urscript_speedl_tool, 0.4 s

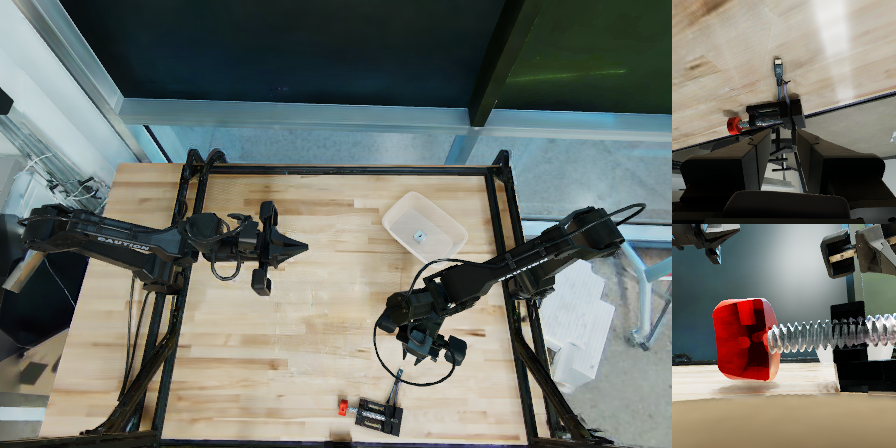R 160 937 114, -23 80 -56, 89 -6 -45, 22. Camera 1047, -1 90 43, 100 1 0

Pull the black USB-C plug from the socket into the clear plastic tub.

speedl(in_tool([0.041, -0.004, -0.011, 0.02, 0.27, -0.04]), a=5)
rq_move(153)
